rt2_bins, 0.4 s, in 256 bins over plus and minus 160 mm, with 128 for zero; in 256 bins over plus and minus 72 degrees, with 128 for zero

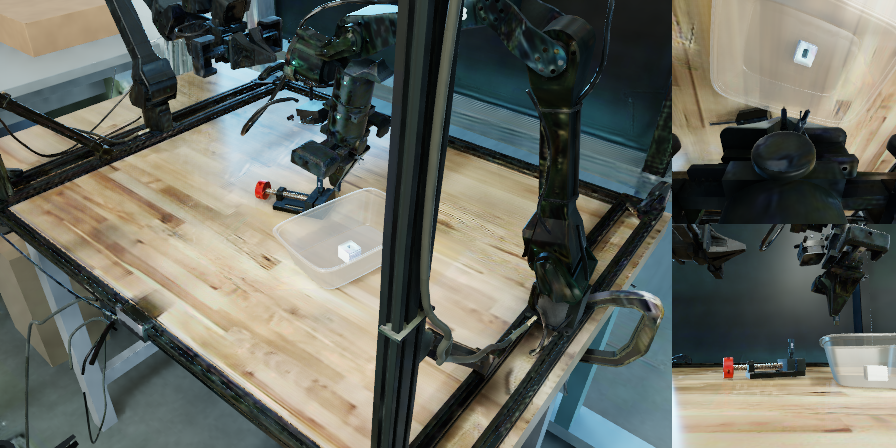R 362 46 119, 18 3 -98, -11 99 1, 6. Camera -154 655 601, 53 -62 -58, -76 -65 0

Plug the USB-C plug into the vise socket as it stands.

0 99 143 112 129 129 112 255
